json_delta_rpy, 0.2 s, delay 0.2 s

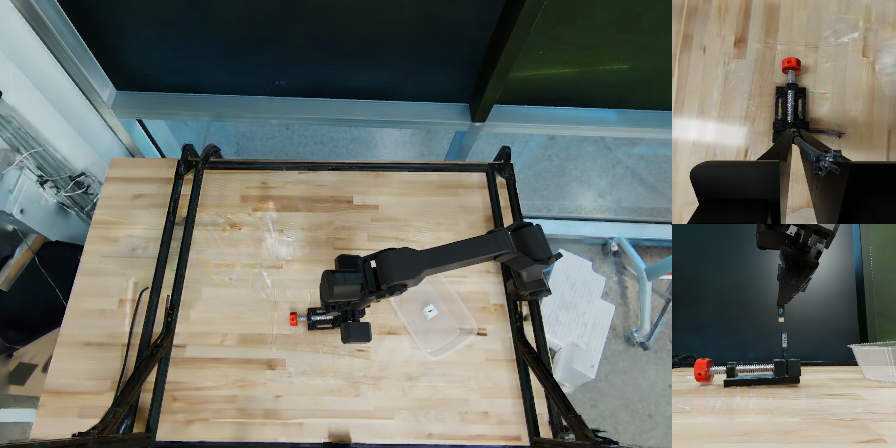R 467 80 127, 39 4 -92, 10 -100 0, 5. Camera 475 302 1038, 0 -42 -91, -100 -2 0

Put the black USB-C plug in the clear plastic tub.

{"arm": {"position": {"x": -22.1, "y": -4.9, "z": 1.7}, "rotation": {"roll": -0.1, "pitch": 0.5, "yaw": 2.6}, "grip": 0.00}}
